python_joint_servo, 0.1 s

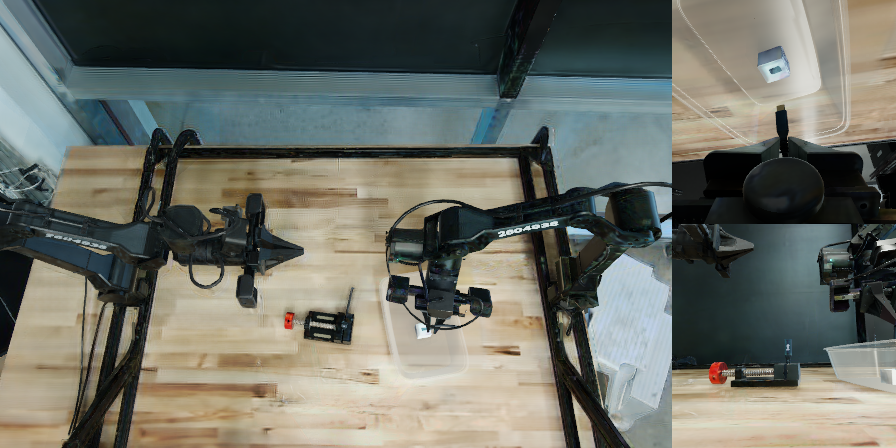R joints -4 95 61 -54 -38 -83, 293 86 102, 7 61 -79, -99 16 4, 8. Camera 455 317 1042, 2 -43 -90, -100 -2 -2
arm.servo_j([-0.063, 1.665, 1.065, -0.940, -0.656, -1.444])
arm.gripper.move(0.008)

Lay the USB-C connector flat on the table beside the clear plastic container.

arm.servo_j([0.052, 1.620, 1.076, -0.910, -0.539, -1.169])
arm.gripper.move(0.002)
